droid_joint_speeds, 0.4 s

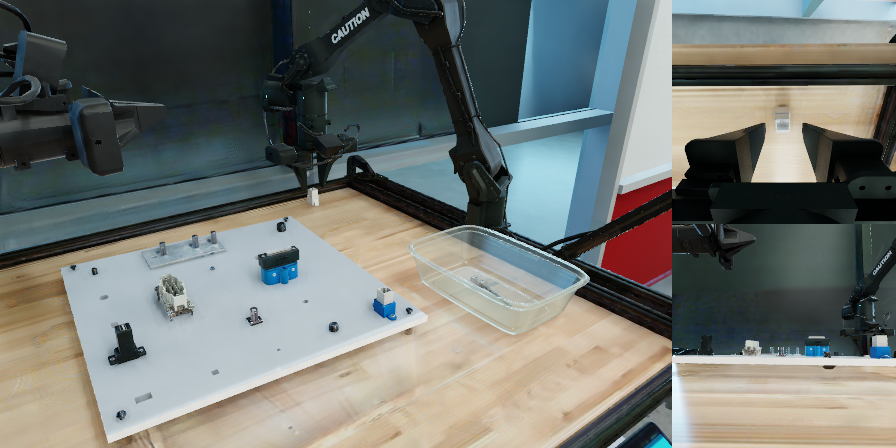R joints -64 112 77 -55 0 -154, 155 -321 45, 0 0 -100, -100 0 0, 38. Camera 699 557 402, -52 -76 -40, -83 56 0

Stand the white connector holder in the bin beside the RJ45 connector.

[0.00, 0.06, -0.03, 0.06, 0.00, 0.01, 0.62]
